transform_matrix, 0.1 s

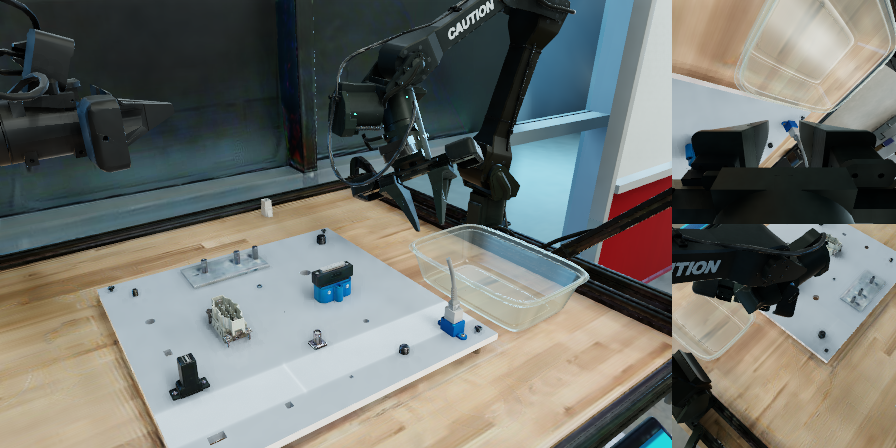R 214 70 113, 16 61 -78, -58 70 42, 31. Camera 696 548 396, -52 -76 -40, -83 56 0
matrix: -0.800 -0.577 0.164 0.214 -0.378 0.698 0.609 0.070 -0.466 0.425 -0.776 0.113; gripper: 0.031

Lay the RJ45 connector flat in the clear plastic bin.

matrix: -0.694 -0.699 0.176 0.229 -0.433 0.599 0.674 0.084 -0.576 0.391 -0.718 0.113; gripper: 0.032
